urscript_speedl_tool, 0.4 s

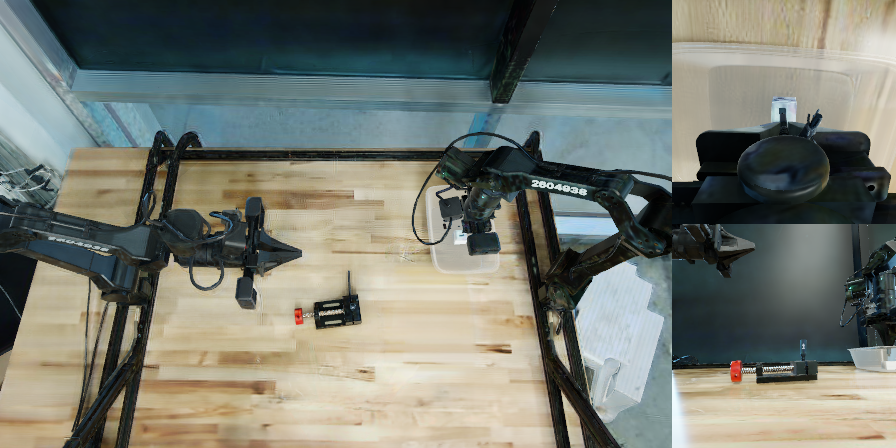R 283 955 437, -1 100 -1, 8 -1 -100, 7. Camera 1027, -1 91 42, 100 1 0

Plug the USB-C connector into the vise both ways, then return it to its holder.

speedl(in_tool([-0.042, 0.024, -0.082, 0.00, 0.00, -0.01]), a=5)
rq_move(255)
